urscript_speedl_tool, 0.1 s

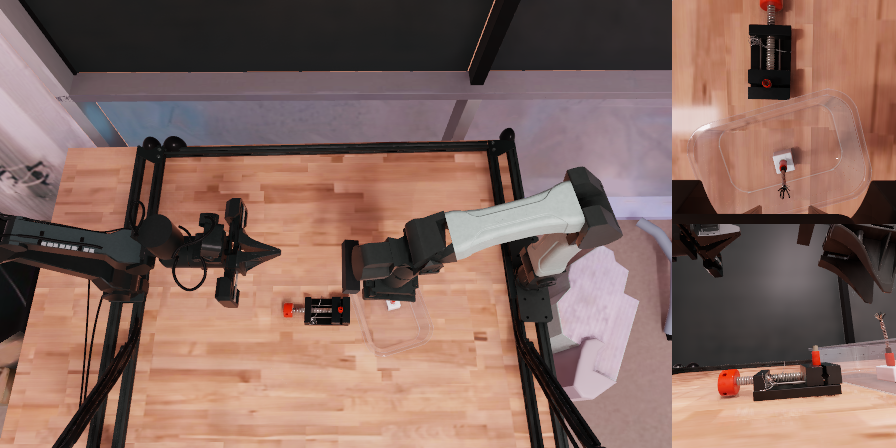R 130 941 257, -23 97 0, -1 0 100, 40. Camera 1081, 1 92 38, 100 -1 0

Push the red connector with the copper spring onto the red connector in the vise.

speedl(in_tool([-0.037, -0.003, 0.128, 0.00, 0.03, 0.00]), a=5)
rq_move(134)
